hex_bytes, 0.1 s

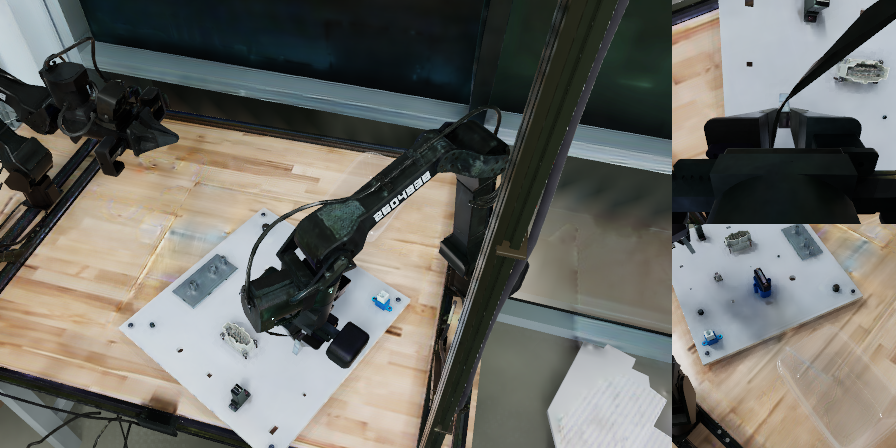R -60 773 430, -19 98 3, -81 -17 56, 10. Camera 905, 0 76 66, 100 1 0

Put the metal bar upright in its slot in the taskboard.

8A07CD8267F2809801FFF
